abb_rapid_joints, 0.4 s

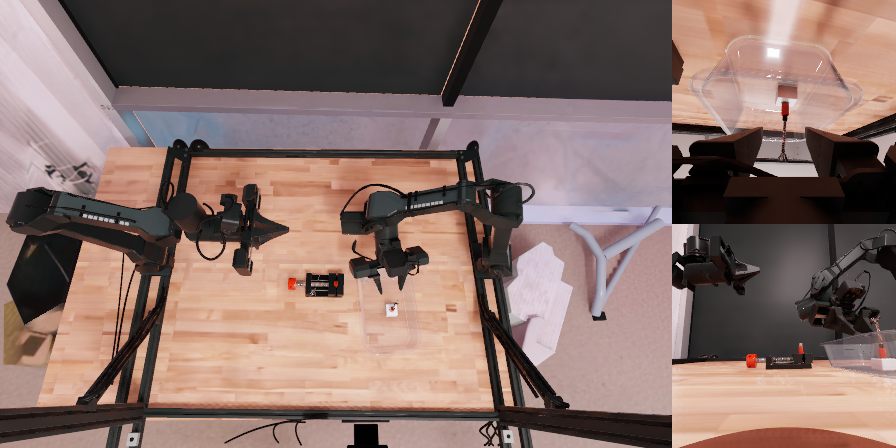R joints -8 109 72 -73 -43 -119, 288 75 80, -15 70 -70, -98 -22 -2, 47. Camera 464 319 1017, -4 -41 -91, -100 0 4
MoveAbsJ [-8.4,109.1,72.2,-72.5,-42.7,-119.1], vmax, fine, tool0;
g_MoveTo 46.5;

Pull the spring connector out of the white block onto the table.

MoveAbsJ [-7.2,110.2,73.3,-73.3,-41.5,-119.6], vmax, fine, tool0;
g_MoveTo 46.0;
